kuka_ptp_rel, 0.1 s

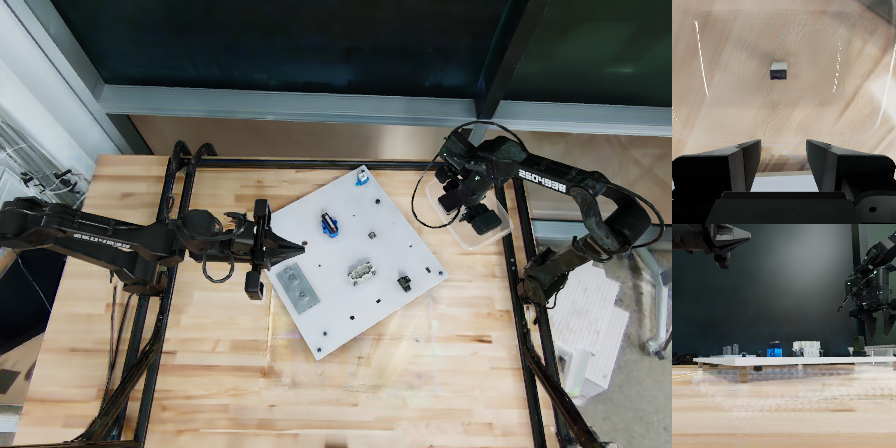R joints -48 86 57 -60 -4 -77, 178 -179 101, 7 3 -100, -49 87 -1, 39. Camera 470 308 1050, 1 -43 -90, -100 -2 1

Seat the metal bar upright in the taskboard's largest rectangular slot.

PTP_REL {A1 -0.29, A2 0.52, A3 -0.16, A4 0.28, A5 0.55, A6 -0.22}
GRIP(37.7)
